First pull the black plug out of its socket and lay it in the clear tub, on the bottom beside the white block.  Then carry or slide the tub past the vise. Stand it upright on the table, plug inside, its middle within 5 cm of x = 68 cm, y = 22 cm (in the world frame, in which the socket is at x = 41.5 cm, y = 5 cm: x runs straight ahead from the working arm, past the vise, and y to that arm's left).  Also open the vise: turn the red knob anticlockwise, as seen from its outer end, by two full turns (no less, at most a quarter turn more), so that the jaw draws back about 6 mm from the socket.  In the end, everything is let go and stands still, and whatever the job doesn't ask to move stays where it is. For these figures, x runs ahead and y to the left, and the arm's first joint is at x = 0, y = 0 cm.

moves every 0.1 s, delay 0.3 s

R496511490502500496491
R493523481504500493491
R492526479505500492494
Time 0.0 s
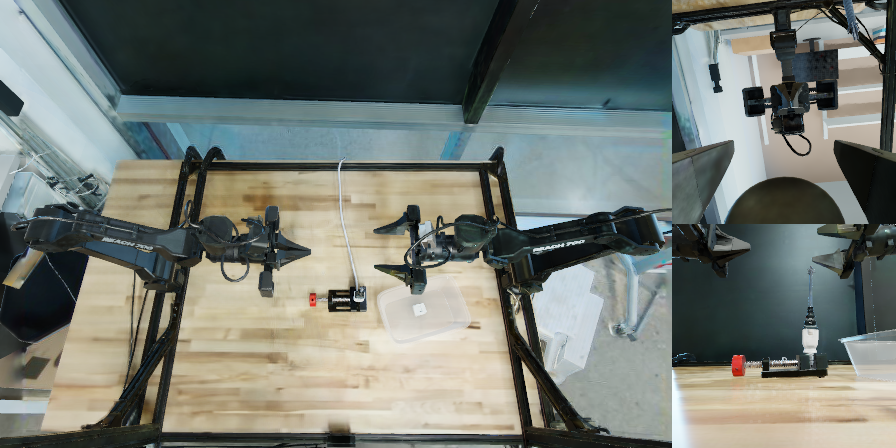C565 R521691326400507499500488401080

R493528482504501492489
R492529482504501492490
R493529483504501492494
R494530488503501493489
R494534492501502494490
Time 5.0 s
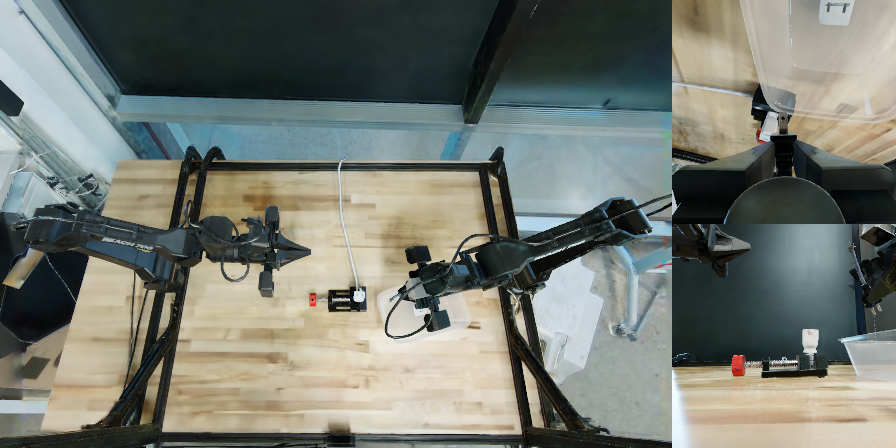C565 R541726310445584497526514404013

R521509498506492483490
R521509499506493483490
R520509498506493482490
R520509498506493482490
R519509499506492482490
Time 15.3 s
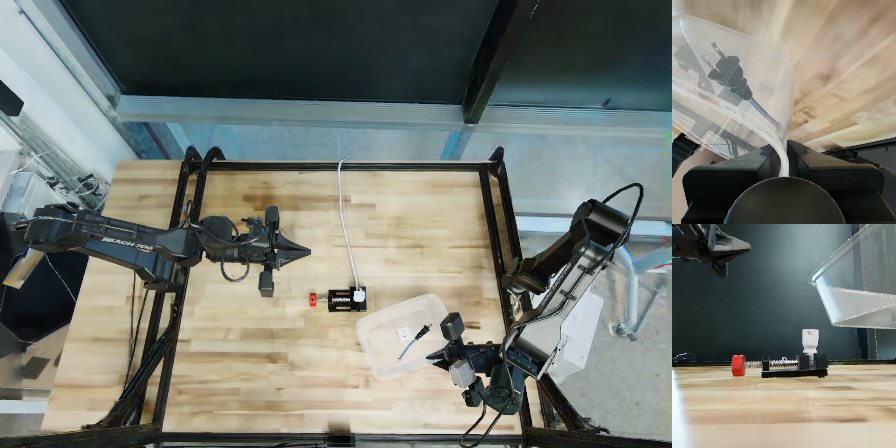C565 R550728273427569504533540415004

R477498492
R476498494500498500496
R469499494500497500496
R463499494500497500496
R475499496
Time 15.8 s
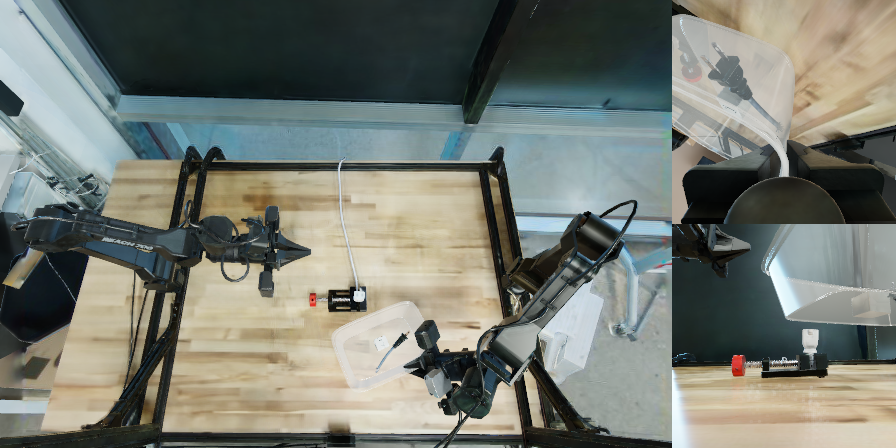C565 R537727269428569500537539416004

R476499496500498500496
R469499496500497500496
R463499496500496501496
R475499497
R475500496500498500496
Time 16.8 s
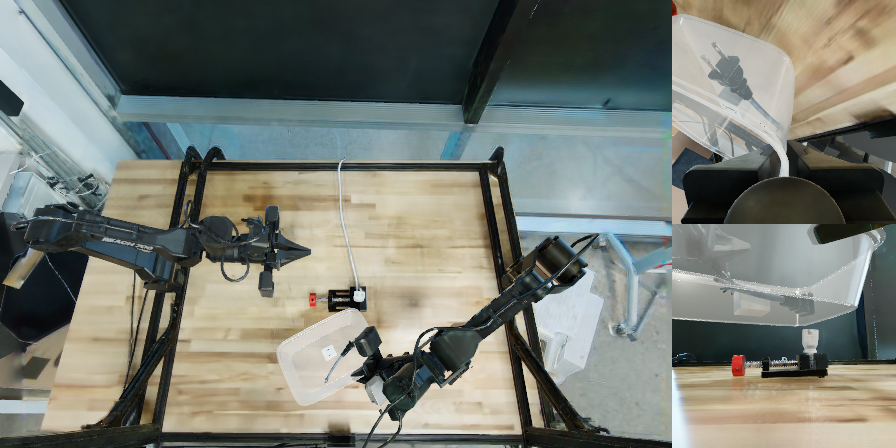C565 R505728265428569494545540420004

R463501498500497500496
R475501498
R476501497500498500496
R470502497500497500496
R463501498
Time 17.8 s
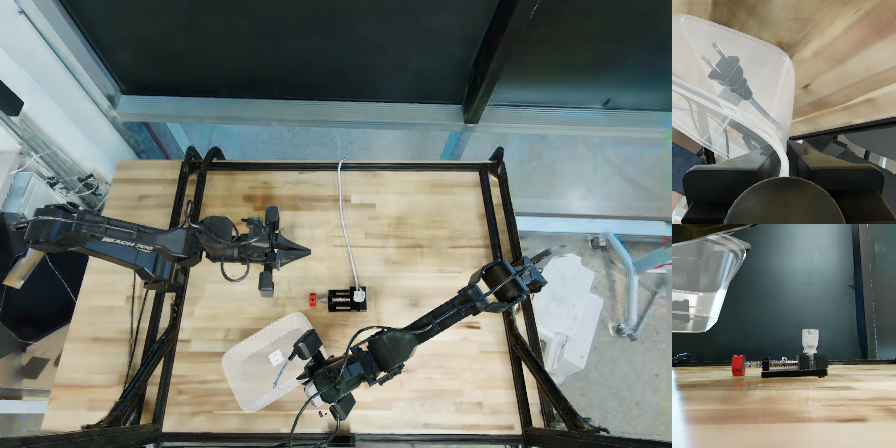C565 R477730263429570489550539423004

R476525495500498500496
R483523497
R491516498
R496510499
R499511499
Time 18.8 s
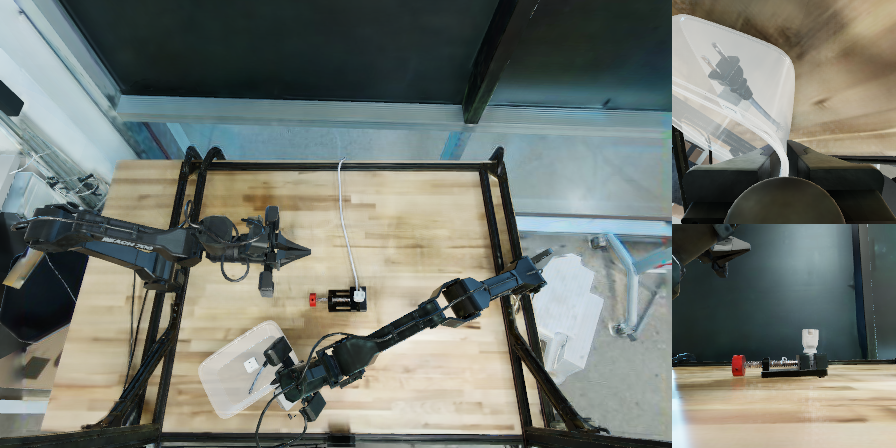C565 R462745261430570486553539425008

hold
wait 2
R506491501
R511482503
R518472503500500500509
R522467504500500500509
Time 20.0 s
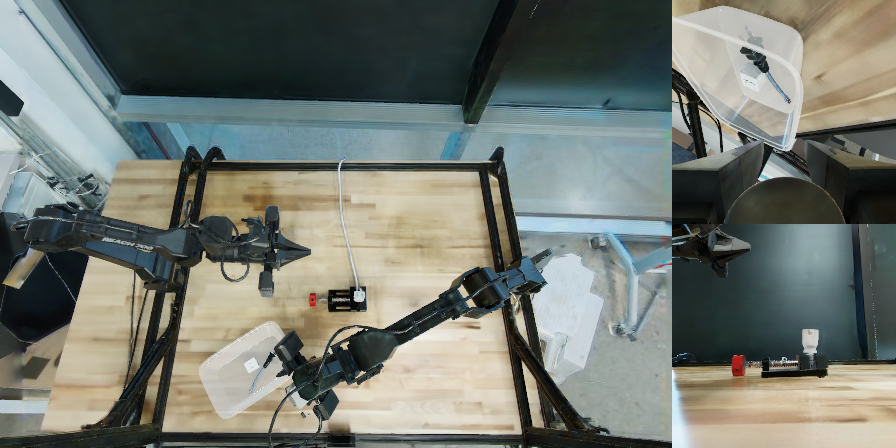C565 R470732262429569486554539425033

R506499514500502499506
R511497528499504499506
R513497536499506498500
R508497521499504499500
R509499520499503499506
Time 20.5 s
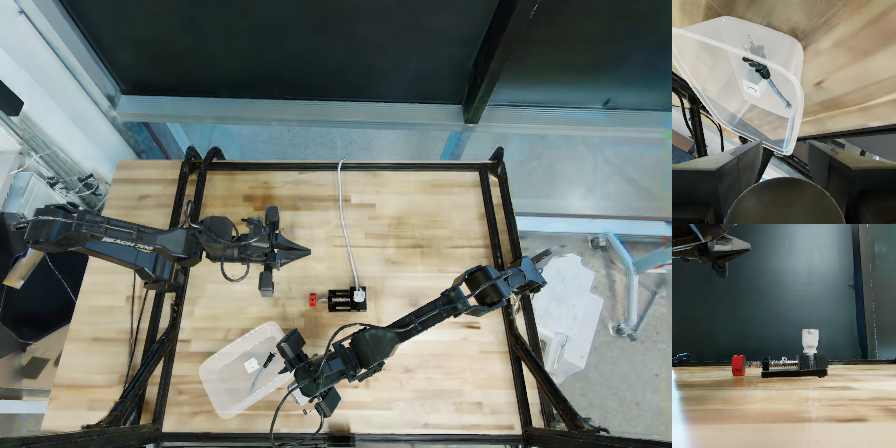C565 R472732268430570488552538424038

R512499527499504499506
R512499536499506498500
R511502535499506499500
R510506535499505499500
R510508535499505499500
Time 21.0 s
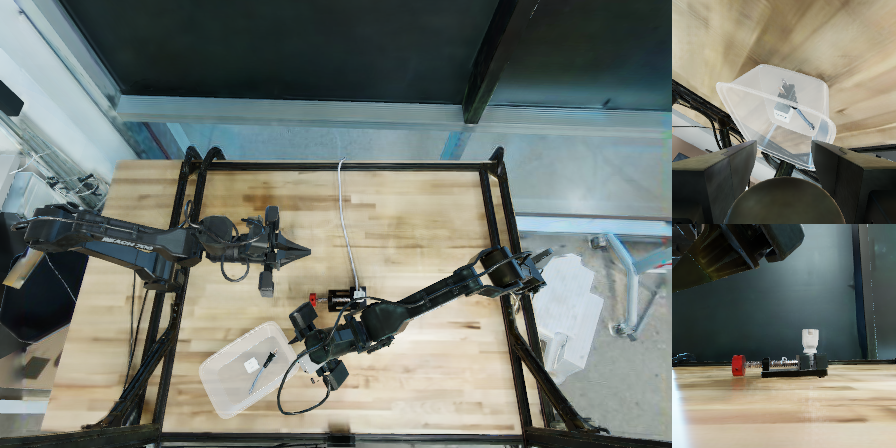C565 R477730283431572492546536419044

R509510534499504499505
R507513533499504499505
R506513530500503499500
R504509520500502499500
R503510514
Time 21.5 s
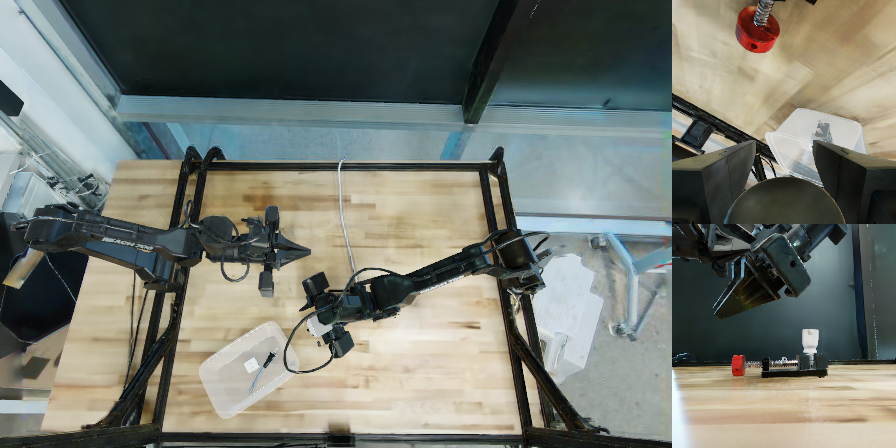C565 R482734300431573497539534414048

R502511512499501500500
R502513511
R501510509500501499500
R501508507
R501507506
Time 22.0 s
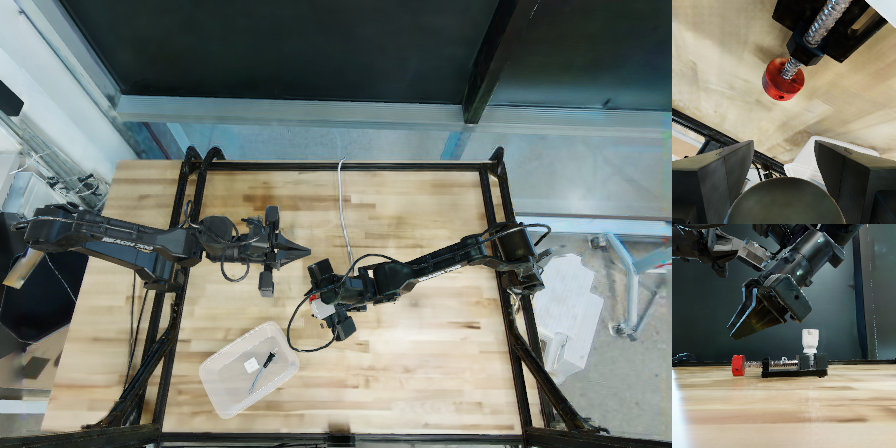C565 R483739309432573498537533413048

R501506505
R501505504500501500500
R501505504
R501505504
R501505504
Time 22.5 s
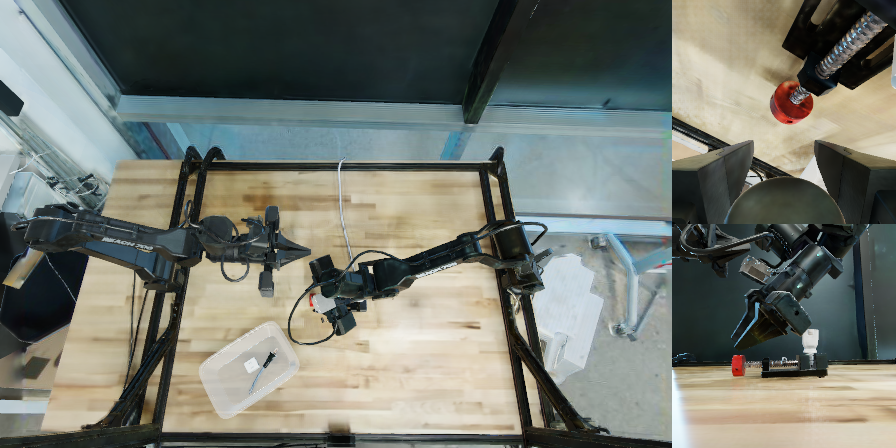C565 R484742311432573499537533413048

R500503503
hold
hold
hold
hold
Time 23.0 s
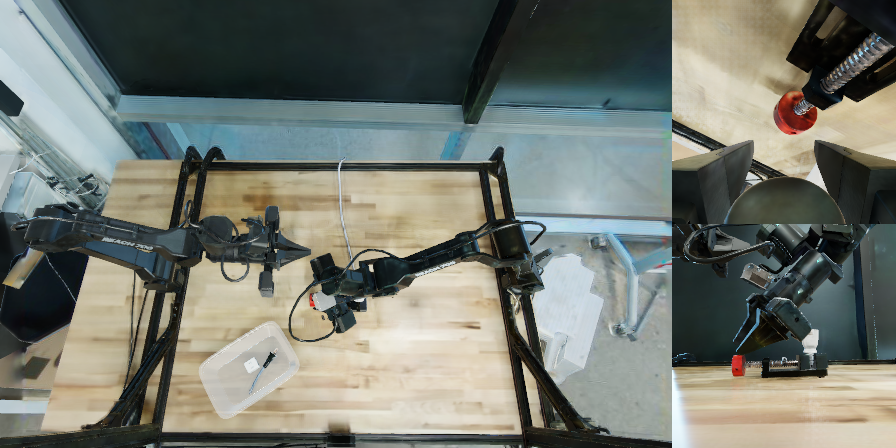C565 R484744313432573499536533413048

R500504500
R501509501
R501511500
R501510501
R500507501
R500507500500500500492
R500507501500500500492
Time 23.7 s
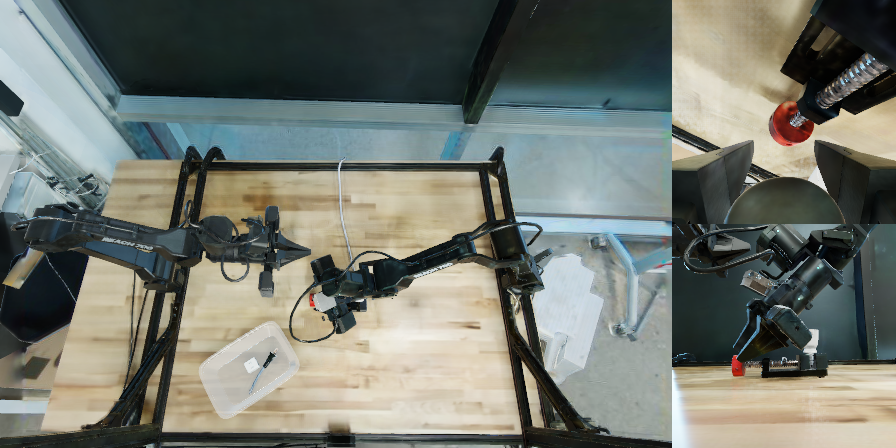C565 R484747313432573499536533413048

R501507501500500499494
R501506500
R501504501486515500486
R500501501472529500487
R500500500464536500490
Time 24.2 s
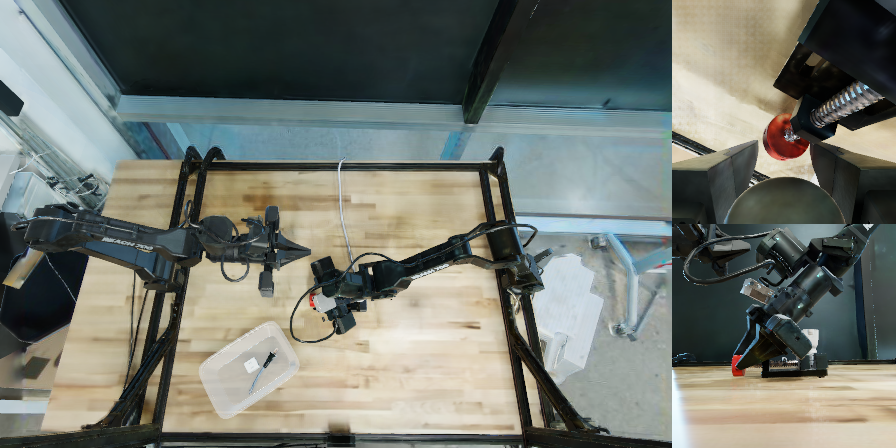C565 R484750313432574499537532413041

R500500501464535500491
R500500500465535501500
R500501500465536500500
R500501500493507500508
R500500500521479500507
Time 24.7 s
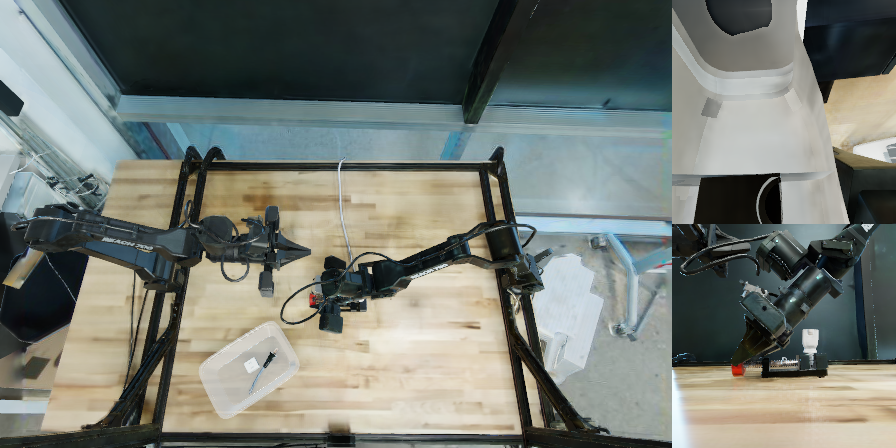C565 R485751314431572498482480404037

R501501499536464499506
R500500500536465499500
R500500500536465500494
R501501500535464500493
R501501500506493500485
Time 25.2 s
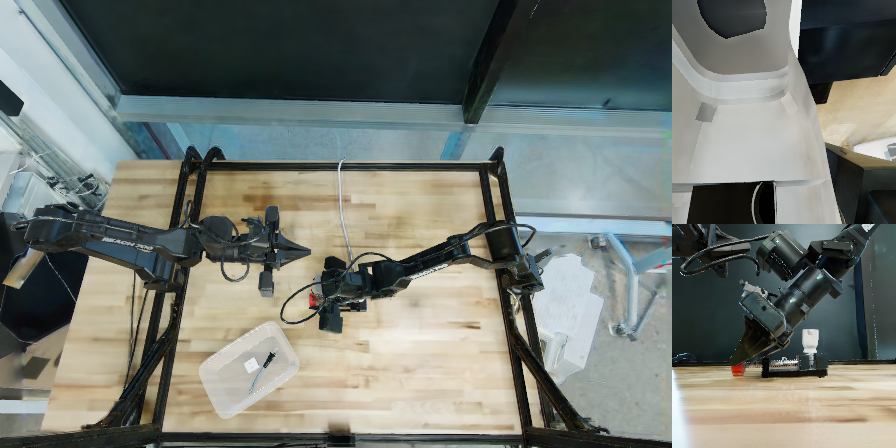C565 R484751313432573499506504400044

R500500501478522500489
R500499500464536500490
R500500500465535500491
R500501500465535500500
R500500500465536500500
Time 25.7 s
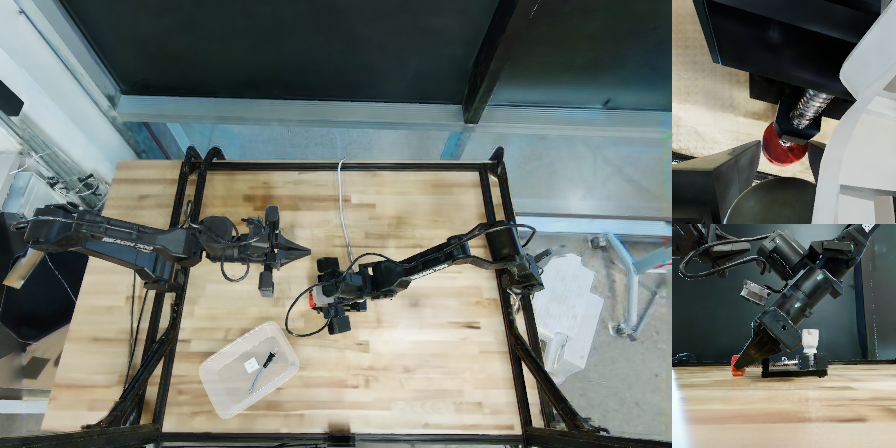C565 R485751313431573498506503400036

R500500500493507500508
R500500500521479500507
R500500500536464500506
R500500500536465500500
R500500500535465499493
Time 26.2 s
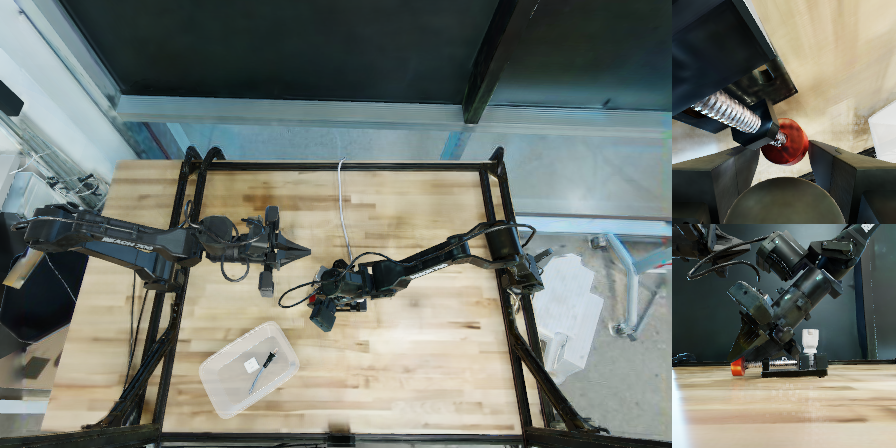C565 R485751314431572498482480404043

R501501500536465499493
R500501500507493500485
R501502502479521500489
R500500501464536500490
R501500500464536500491
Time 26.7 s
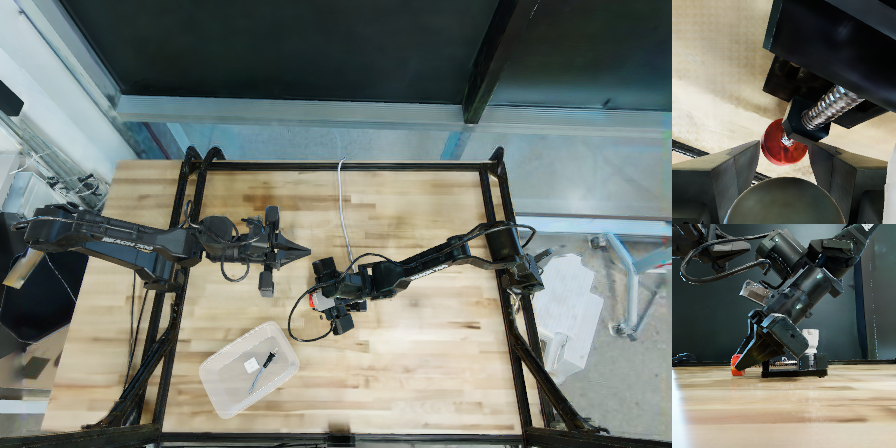C565 R484750313432573499533530410038

R500500500465536500500
R500500500465535500500
R500500500493507500508
R500501500521479500507
R501501500536464500506
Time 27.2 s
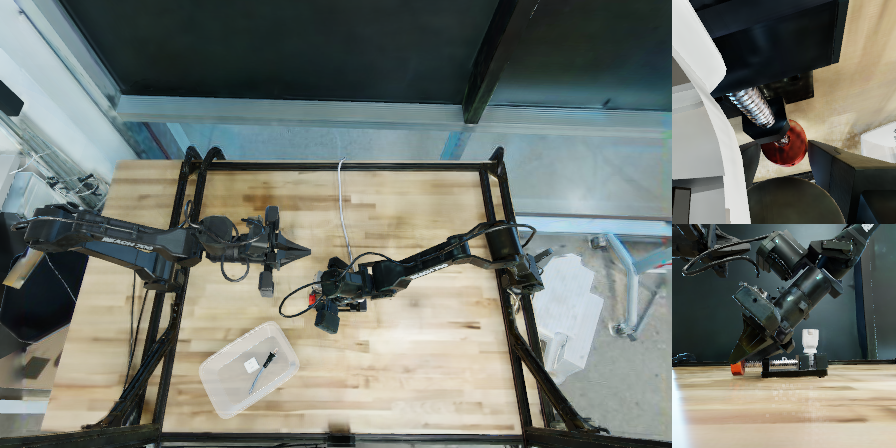C565 R485751314430572498470469410038

R501500501536465500500
R500501501535465499493
R500500500535465499493
R500500500521479500495
R500500500507493500500
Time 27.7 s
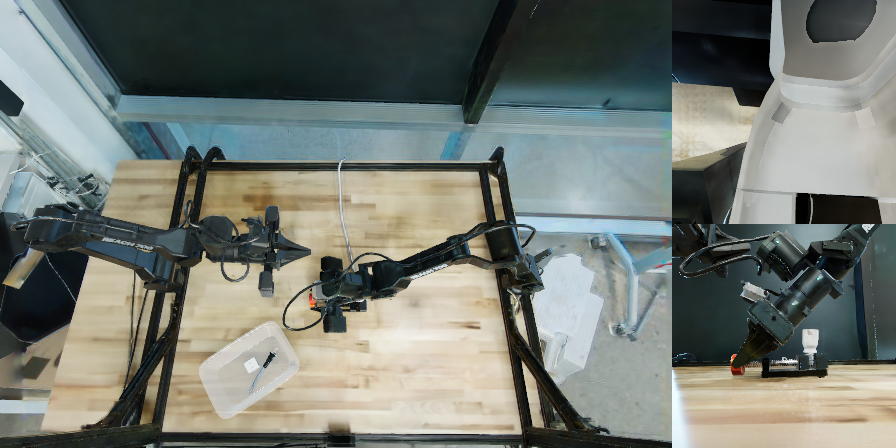C565 R484751313432573499519516403042

R500500501
hold
hold
R500500501486514500490
R500500501472529500490
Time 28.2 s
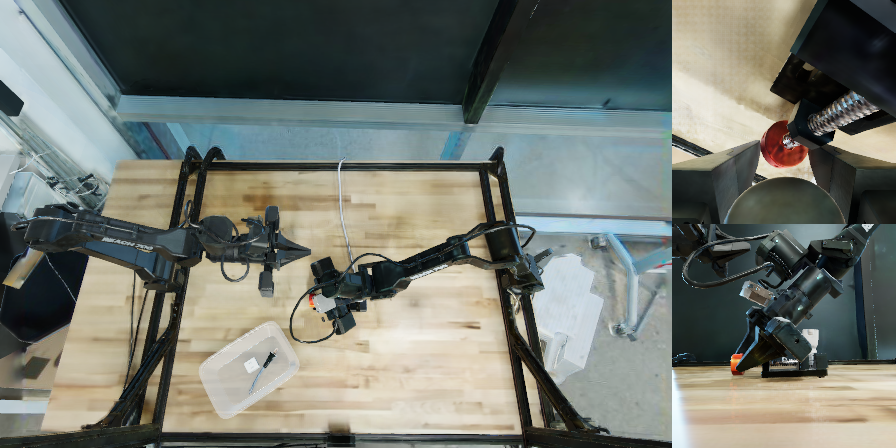C565 R484751313432574499537532413038

R500500500464536500490
R500500500465536500490
R500500500465535500500
R501501500465535500500
R500501501493507500508
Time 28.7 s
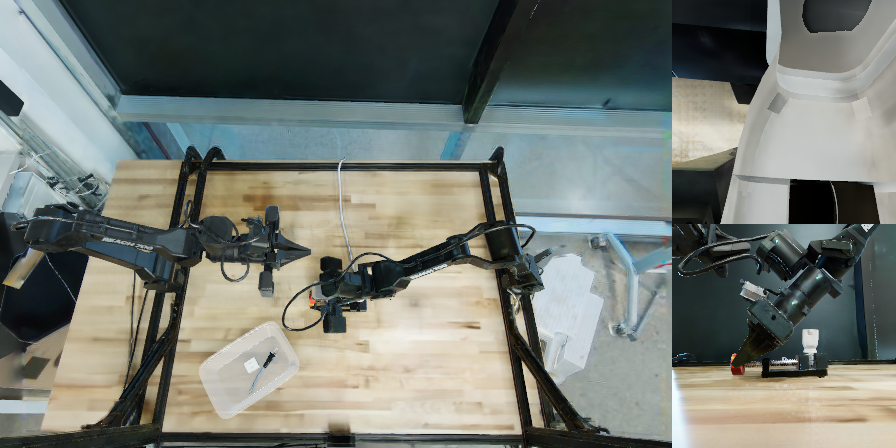C565 R485751313431573498494492400036

R500500500521479500507
R500500499536464500506
R500500500536465500500
R500500500535465500494
R500500500535465500493
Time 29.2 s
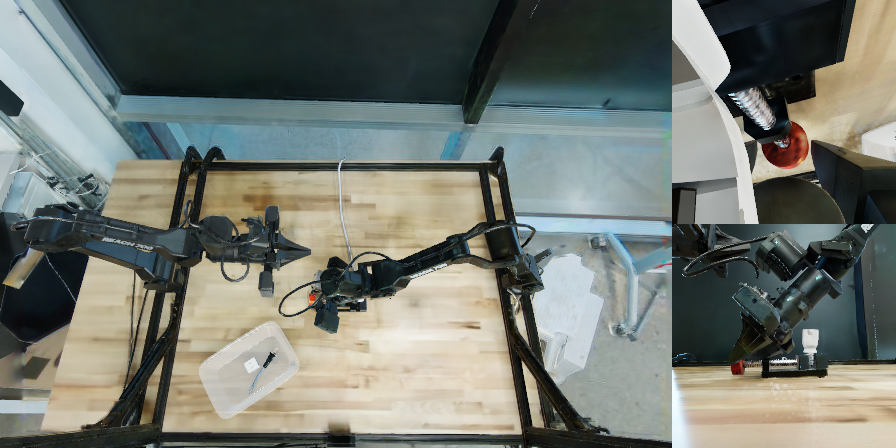C565 R484751314431573498494492401044

R500501500507493500485
R501501500479521500489
R500500500464536500490
R501501500464536500491
R500500500465535500500
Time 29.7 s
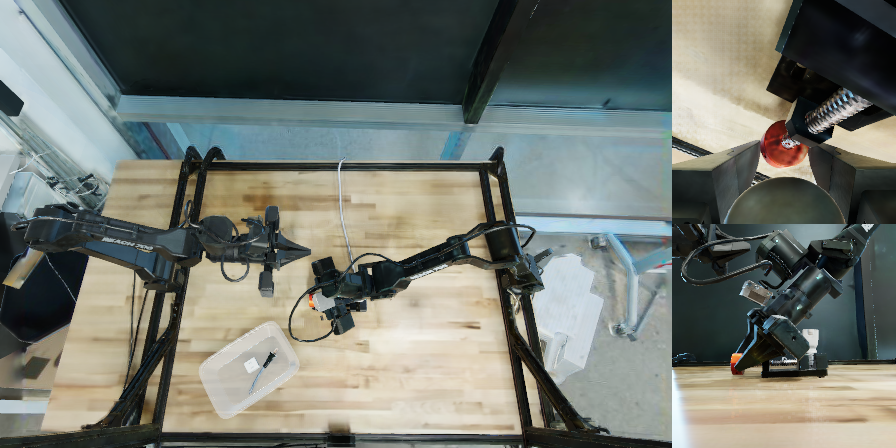C565 R484751313431573498519516403037

R501501500465535500500
R500501500493507500508
R500500500521479499507
R501501500536464499506
R500500500536464500500
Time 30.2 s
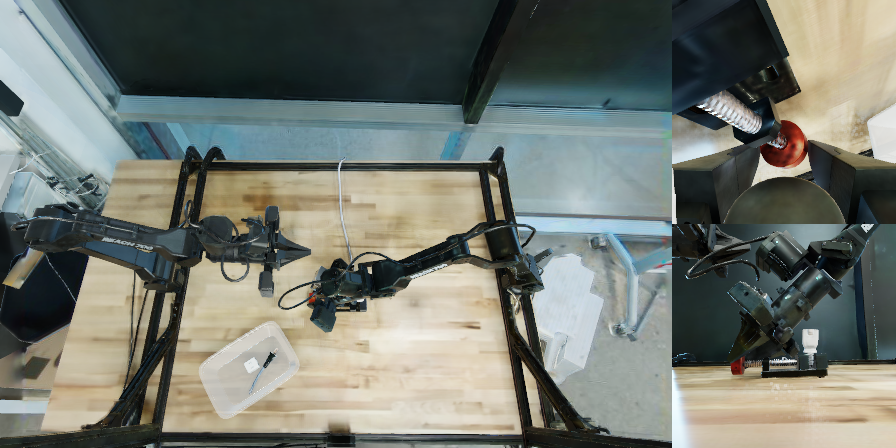C565 R485751314430571498467466412038

R500500499535464500494
R500500500535465500494
R500500500507493500485
R501500500479521500489
R500500500464537500490
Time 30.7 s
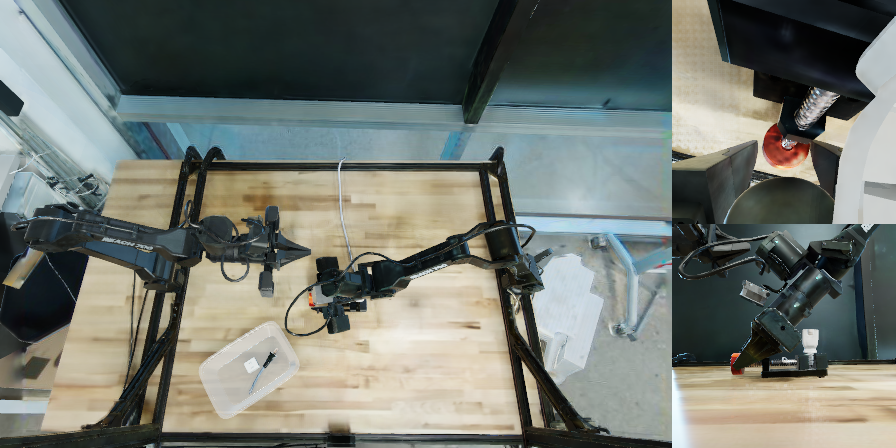C565 R484750313432573499531527409039

R500501500464536500491
R500500500465535500500
R501501500465535500500
R500500499493507500508
R500500500521479500507
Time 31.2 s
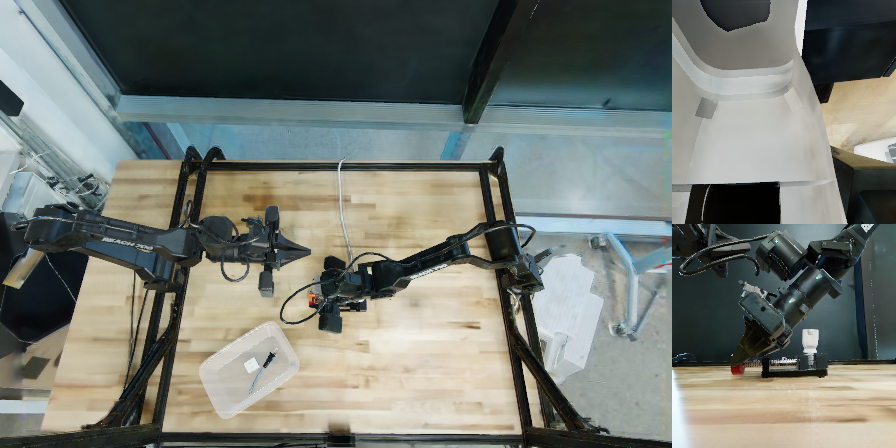C565 R485751314431572498482480404037

R500500499536464499506
R501501500536464499500
R500500500535464500494
R501501500535465500493
R501500499507493500485
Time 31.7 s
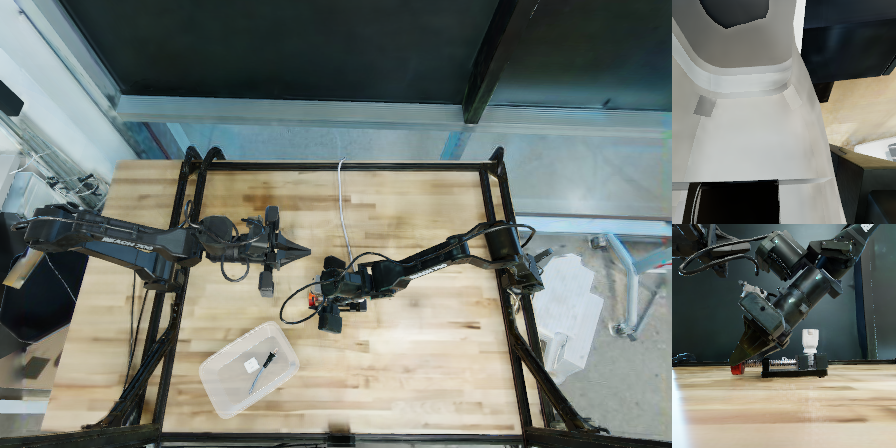C565 R484751314431573499506504400044

R500500500479521500489
R500500500464536500490
R500500500464536500491
R500499500465536500500
R500500499465535500500
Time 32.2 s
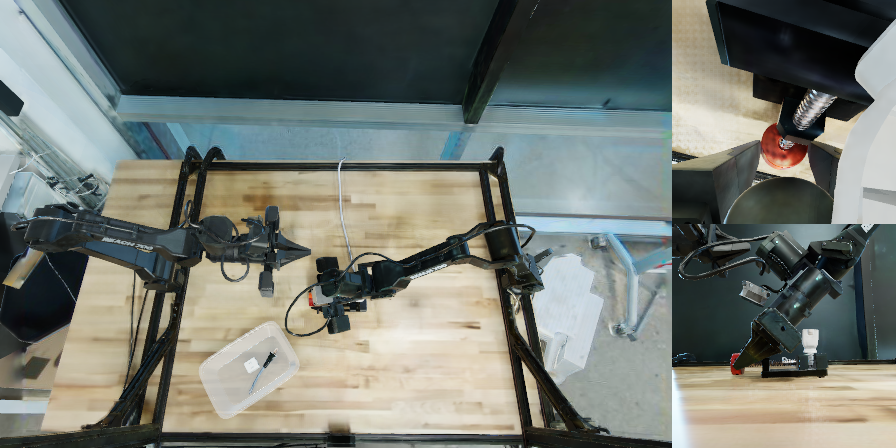C565 R484751314431573498507504400036

R500500499493507500508
R500500499521479500507
R500500500536464500506
R500500500535464500500
R501500500535465499493
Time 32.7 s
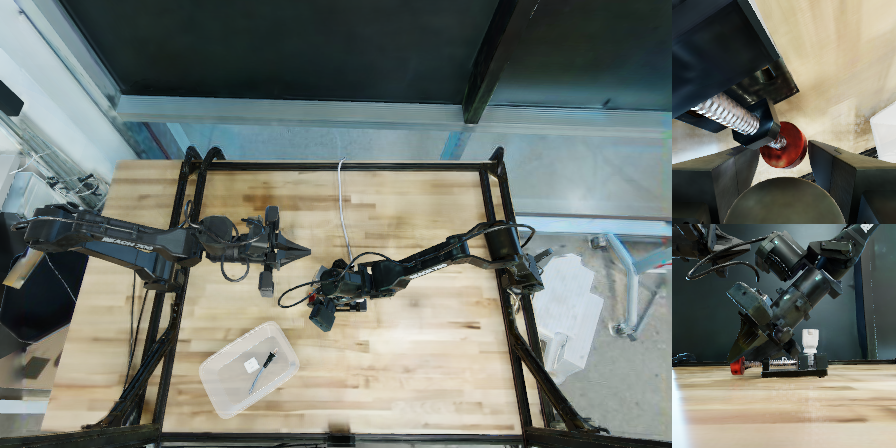C565 R485751314431572499481480404043

R500500500535465499493
R499499500521479500500
R500500500507493500500
hold
hold
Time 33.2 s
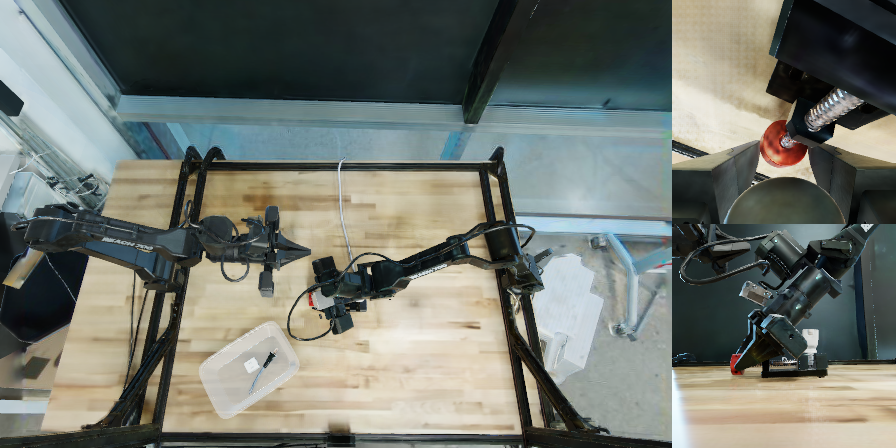C565 R484750313432574499537533413038

hold
R500500500486514500489
R500500500472528500489
R501501500464536500490
R500501500465536500490
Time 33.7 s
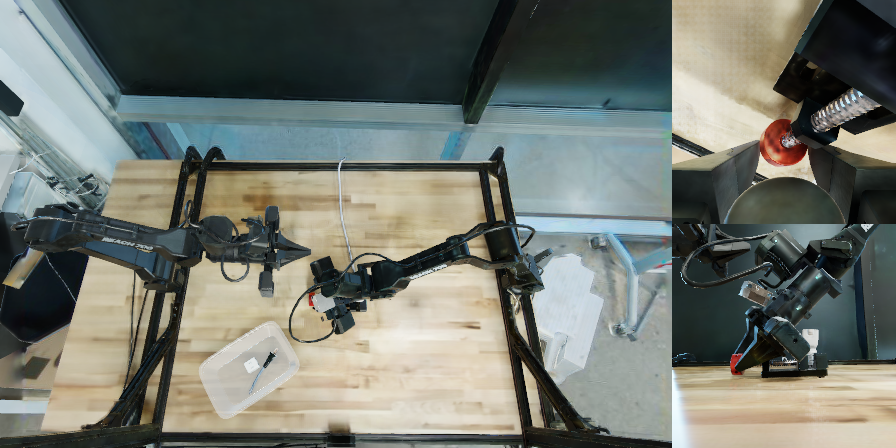C565 R484750313432573499532528410038

R500500500465535500500
R500500500465535501500
R500500500492507500508
R500500499521479500507
R500500500536464500506
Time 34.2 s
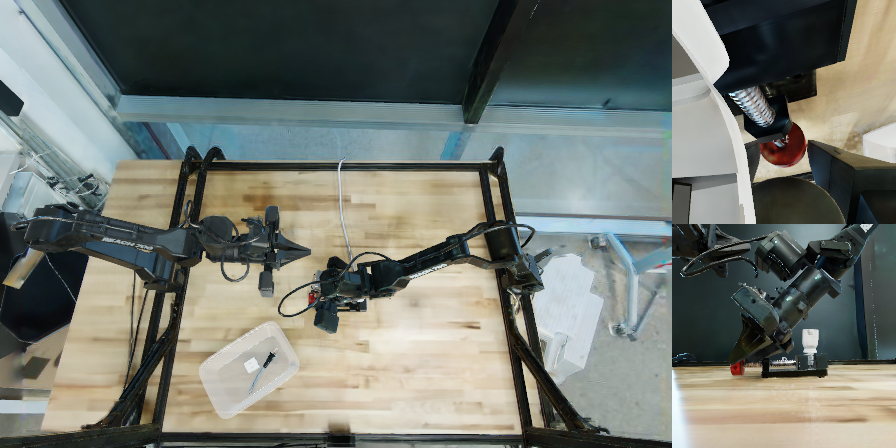C565 R485751314430572499470469410038

R500500499536464500500
R500500500535465500494
R500500500535465499493
R500500500507493500485
R500500499479521500489
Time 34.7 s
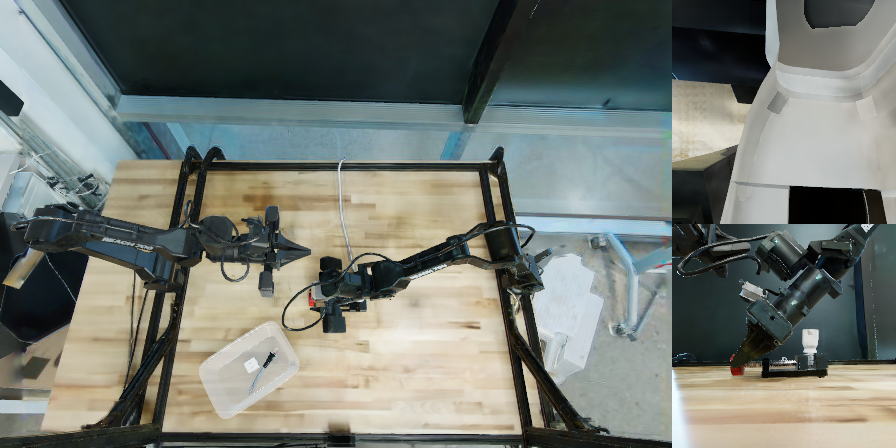C565 R484751313432573499519516403042

R500501500464536500490
R500500500464536500491
R500500500465535500500
R500500500465535500500
R500500499493507500508
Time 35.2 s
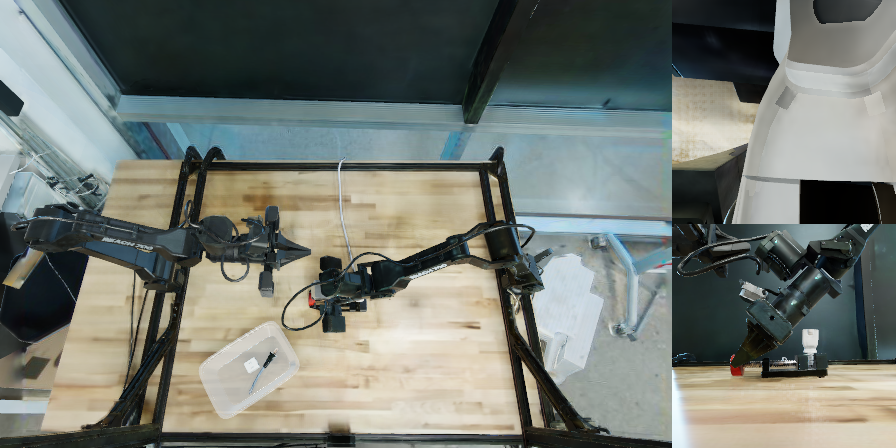C565 R484751314431572499494492400036

R500501500521479500507
R500500500536464500506
R500500500535464500500
R500500500535465500493
R500500500535465500493
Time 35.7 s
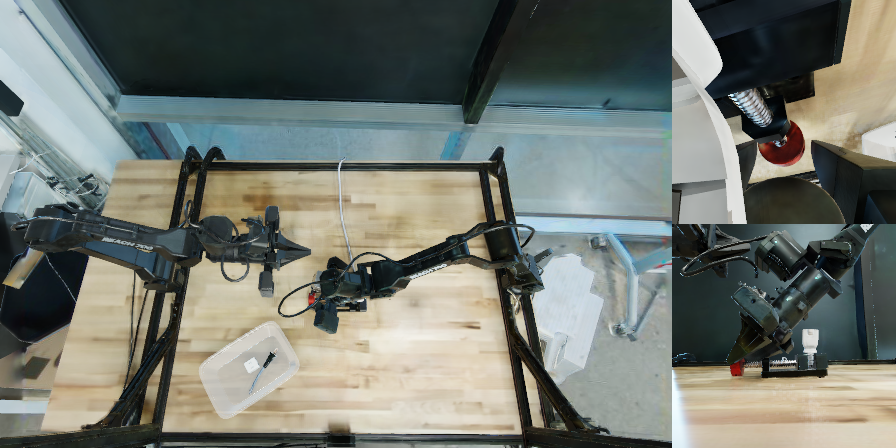C565 R484751313431572498494492400044

R500500500507493500486
R501501500479521500489
R500500500464536500490
R500500500464536500491
R500500499464535500500
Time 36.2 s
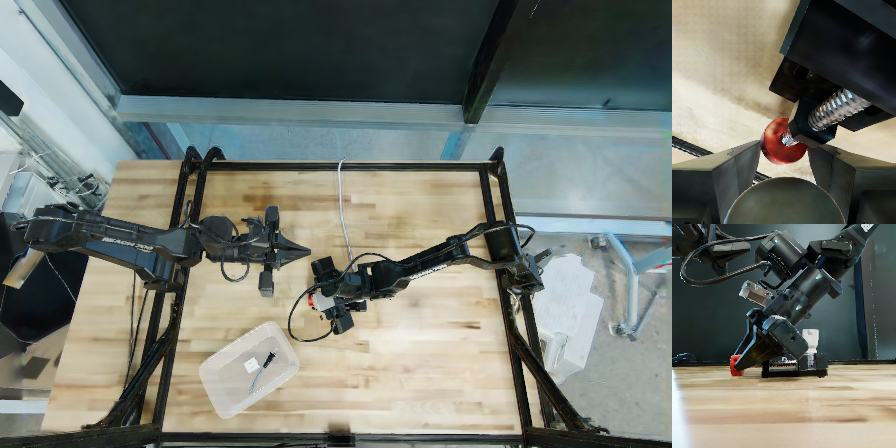C565 R484751313431573498519516403037

R500500500465535500500
R500500500493507500508
R500500499521479500507
R500500499536464500506
R500500499536464500500
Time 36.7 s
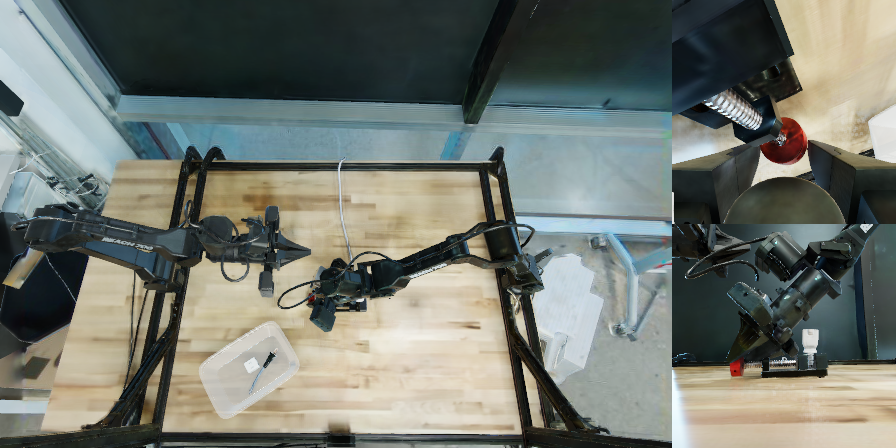C565 R484751314430572498468467411038

R500500500535465499494
R500500500535465499493
R500501500507493500485
R500500500479521500489
R500500500464536500490
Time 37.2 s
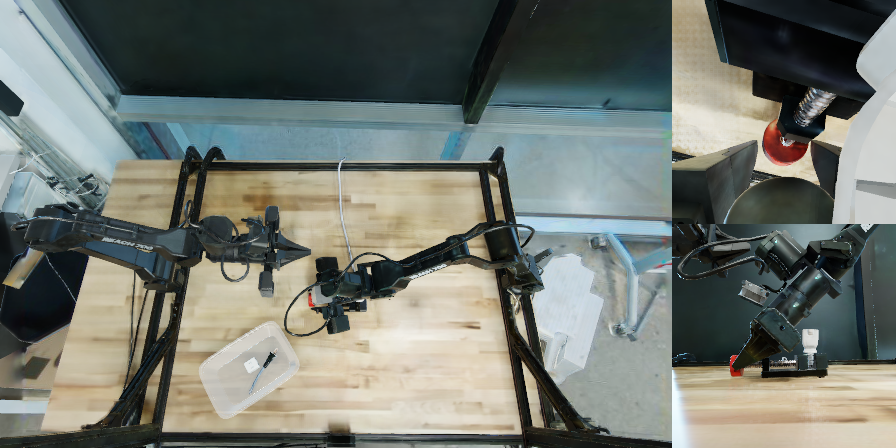C565 R484750313432573499531527409039

R500500500464536500491
R500501500465535500500
R500501500465536500500
R501501500493507500508
R501501499521479500507
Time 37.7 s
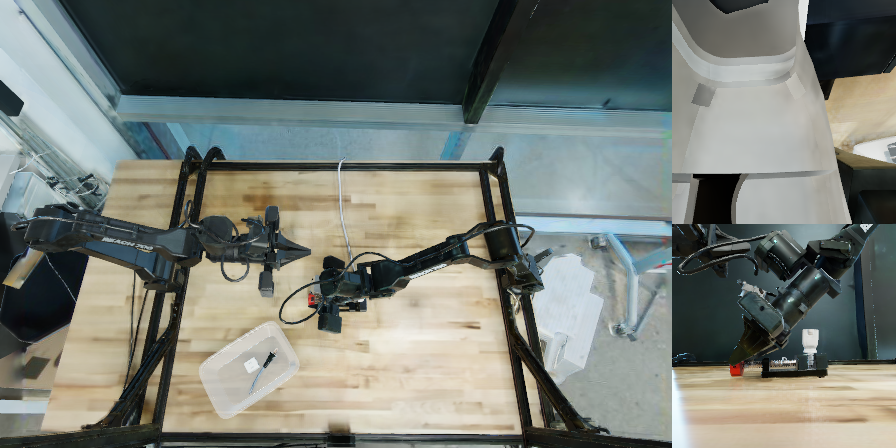C565 R484751314431572498482480404037

R501501499536464500506
R500500500535464500500
R500500500535465499494
R500500500536465499493
R500500500521479500495
